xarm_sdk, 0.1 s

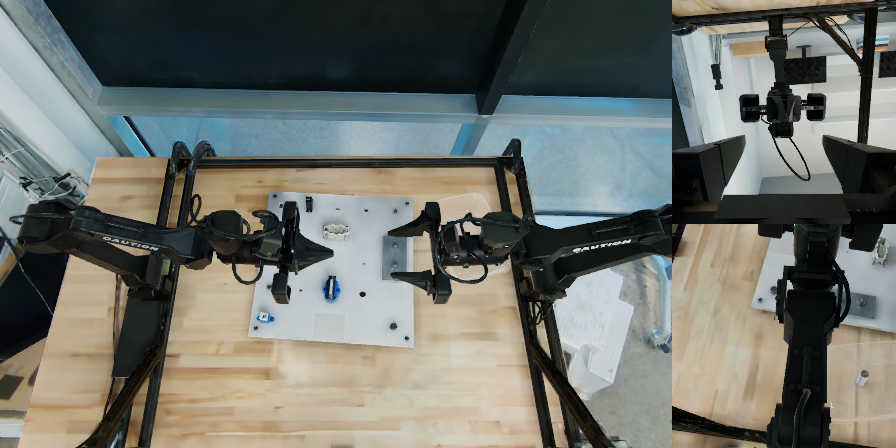R 368 11 287, 100 2 -7, -1 100 7, 80. Camera 474 300 1039, 1 -42 -91, -100 -1 0
arm.set_servo_cartesian([368.4, 11.4, 286.5, 135.5, 84.0, 136.4])
arm.set_gripper_position(850)

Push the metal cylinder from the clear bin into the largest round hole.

arm.set_servo_cartesian([359.7, 7.9, 281.5, 139.8, 82.9, 140.2])
arm.set_gripper_position(771)
